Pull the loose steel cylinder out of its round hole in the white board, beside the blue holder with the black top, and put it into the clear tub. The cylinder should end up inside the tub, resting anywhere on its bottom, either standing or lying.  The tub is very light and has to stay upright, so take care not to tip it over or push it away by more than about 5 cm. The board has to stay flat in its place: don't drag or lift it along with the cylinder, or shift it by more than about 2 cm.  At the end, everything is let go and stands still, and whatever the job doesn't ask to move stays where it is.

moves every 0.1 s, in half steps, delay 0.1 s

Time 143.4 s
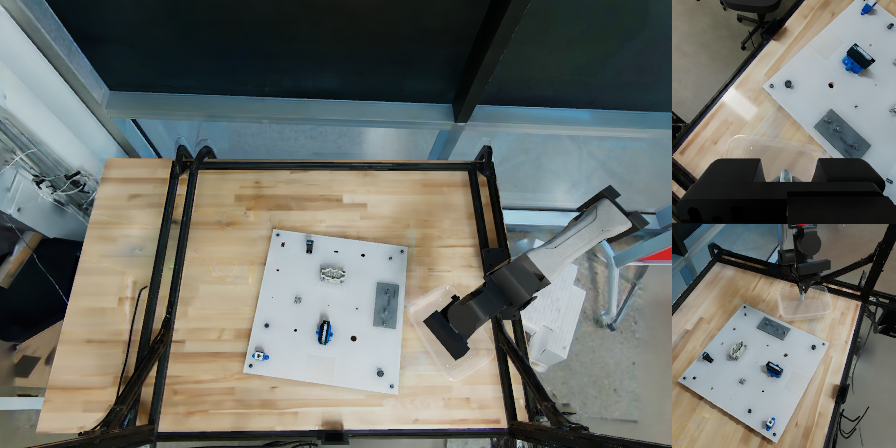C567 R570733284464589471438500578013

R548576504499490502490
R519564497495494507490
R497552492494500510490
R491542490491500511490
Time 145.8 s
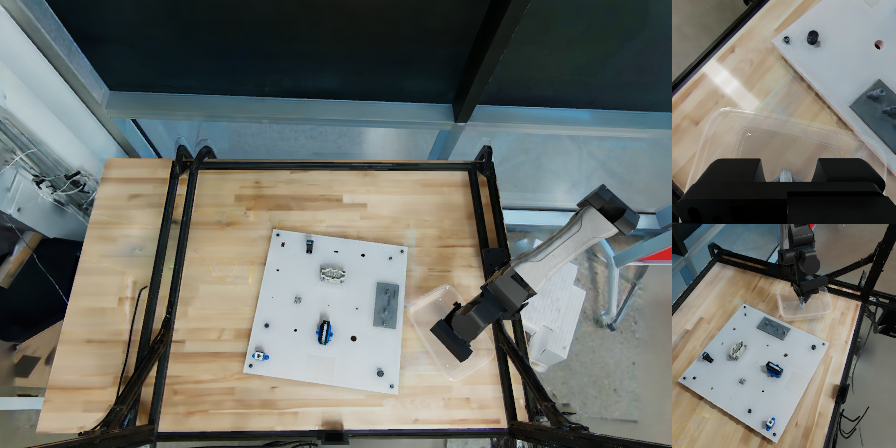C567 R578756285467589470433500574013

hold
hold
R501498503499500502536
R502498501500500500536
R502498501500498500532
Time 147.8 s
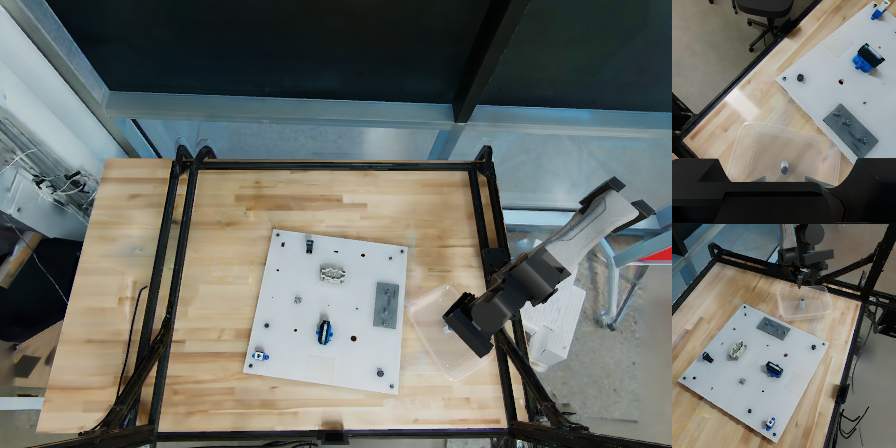C567 R577731285462587467433499575048

R513498512505500493500
R509496510504500495500
R507496505
R502494501
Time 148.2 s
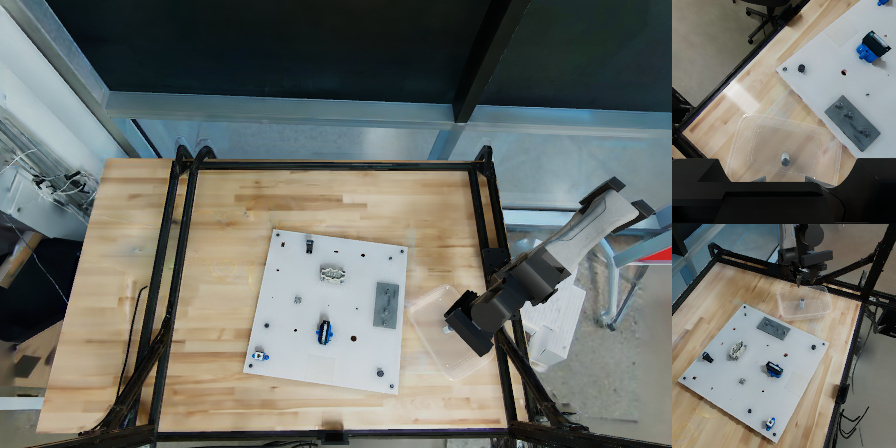C567 R579732286466589470433500575048

R498492499
R496494498
R496496498
hold
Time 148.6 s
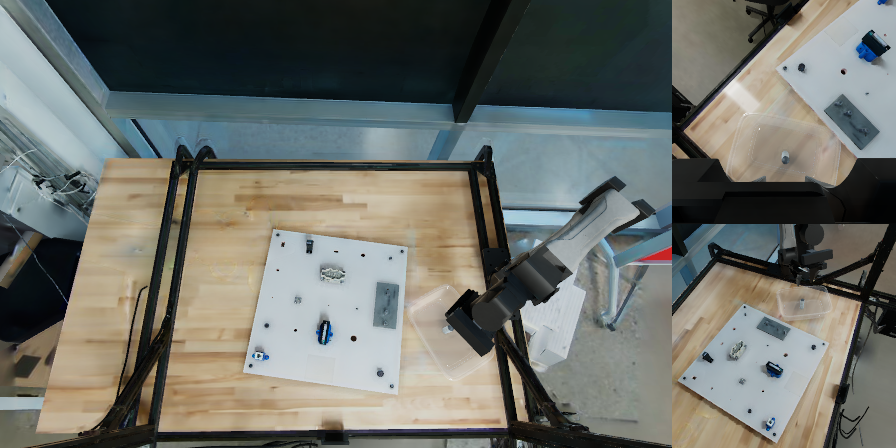C567 R579731287466589470433500574048

hold
hold
hold
hold
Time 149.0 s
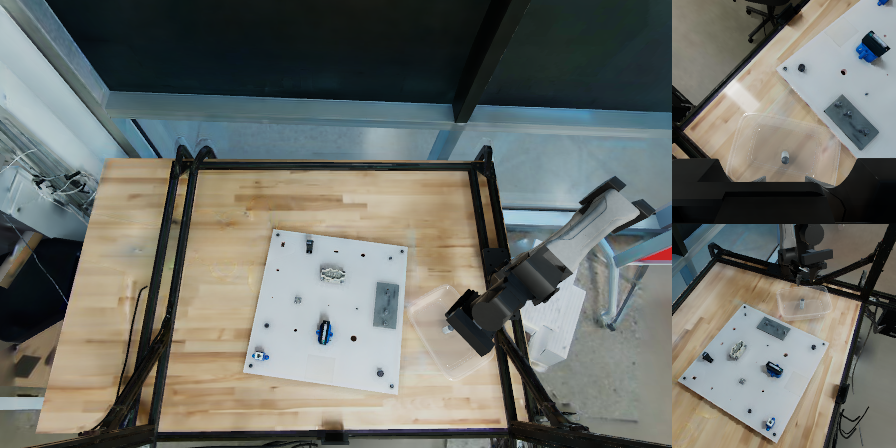C567 R579731287466589470433499574048

hold
hold
hold
hold
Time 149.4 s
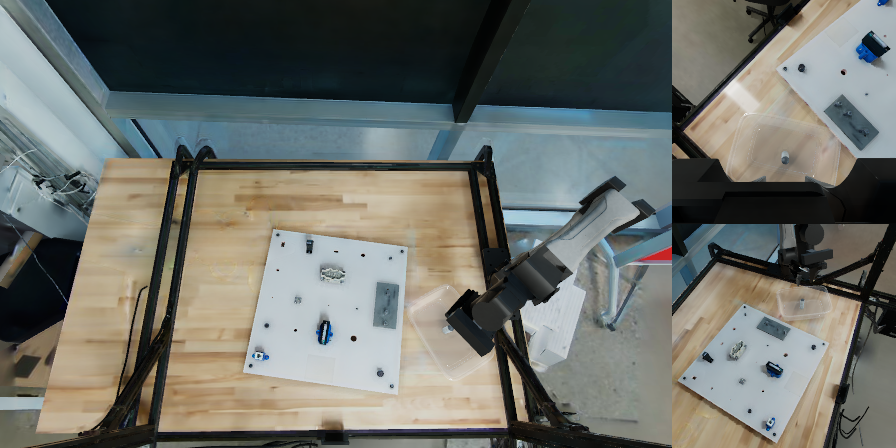C567 R579731287466589470433499574048

hold
hold
hold
hold
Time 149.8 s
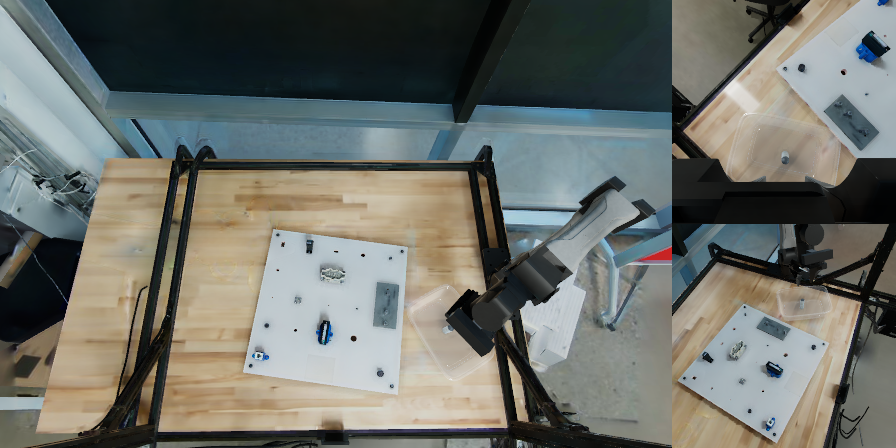C567 R579731287466589470433499574048

done
